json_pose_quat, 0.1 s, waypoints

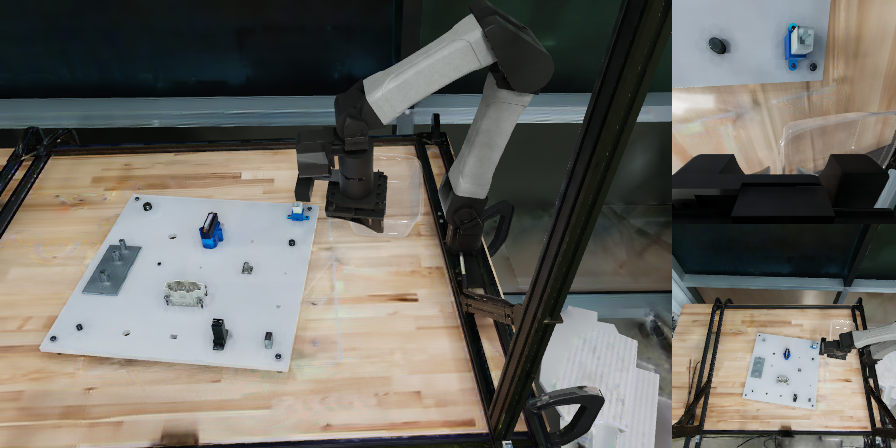R 150 -31 59, -5 -23 -97, -17 -96 24, 40. Camera 260 744 727, -3 -75 -66, -100 4 0
{"arm": {"position": [0.150, -0.031, 0.059], "rotation": [0.120, 0.989, -0.086, -0.015], "gripper": 0.040}}

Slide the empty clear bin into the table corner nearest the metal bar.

{"arm": {"position": [0.154, -0.031, 0.056], "rotation": [0.120, 0.989, -0.087, -0.014]}}
